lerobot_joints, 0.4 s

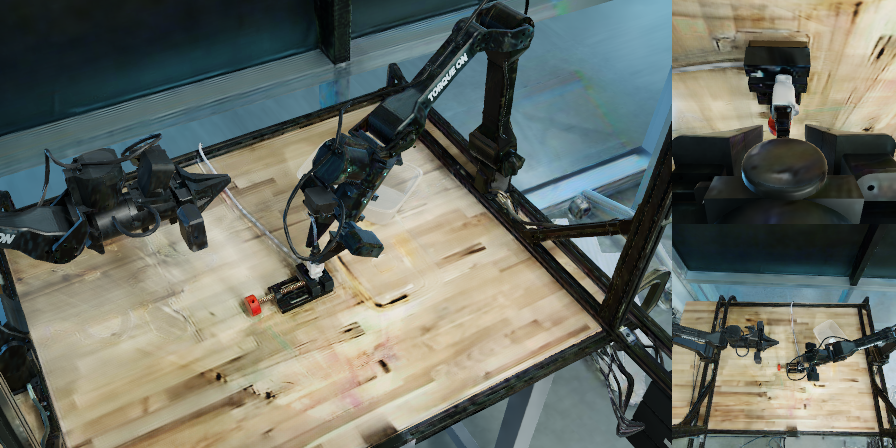R joints 10 95 61 -21 6 7, 413 56 100, 58 0 -82, -3 100 -1, 36. Camera 801 831 1034, -34 -62 -71, -88 48 0
{"j1.pos": 10.1, "j2.pos": 95.1, "j3.pos": 61.0, "j4.pos": -20.9, "j5.pos": 5.9, "j6.pos": 6.5, "grip.pos": 45}

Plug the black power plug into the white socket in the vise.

{"j1.pos": 12.1, "j2.pos": 80.5, "j3.pos": 59.2, "j4.pos": -34.0, "j5.pos": 7.3, "j6.pos": 8.1, "grip.pos": 45}
